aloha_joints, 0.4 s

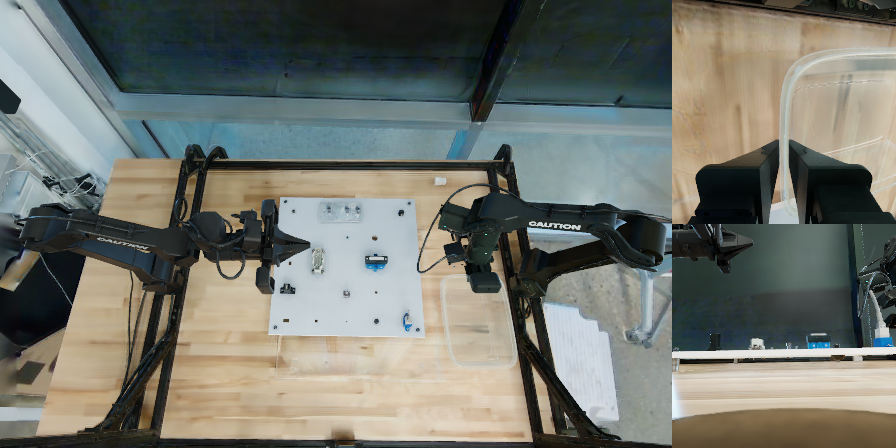R joints -24 71 39 -66 -19 -27, 149 -6 68, 0 35 -94, -3 94 35, 6. Camera 474 304 1031, 1 -43 -91, -100 -1 0
[-0.418, 1.236, 0.678, -1.158, -0.327, -0.470, 0.08]

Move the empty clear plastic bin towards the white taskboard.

[-0.268, 1.173, 0.614, -1.105, -0.349, -0.294, 0.00]
